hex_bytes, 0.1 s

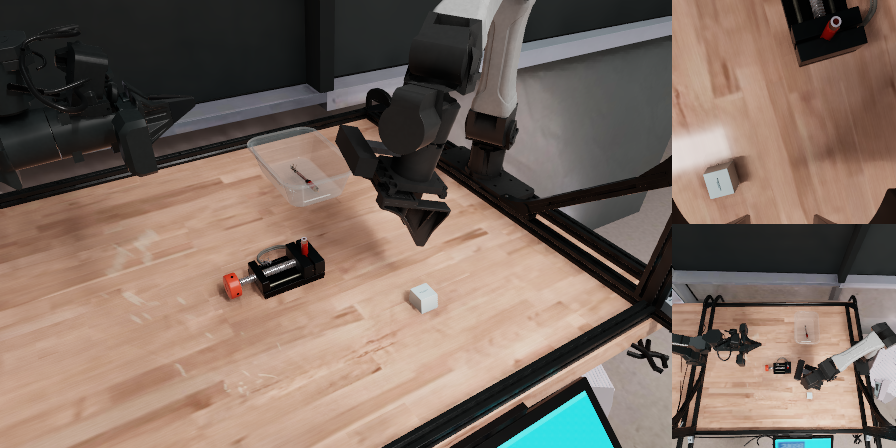R 121 456 618, -26 96 -6, -25 0 97, 49. Camera 541, 1 59 81, 100 -1 0

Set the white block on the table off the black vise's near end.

7CB74A80D84B843764551
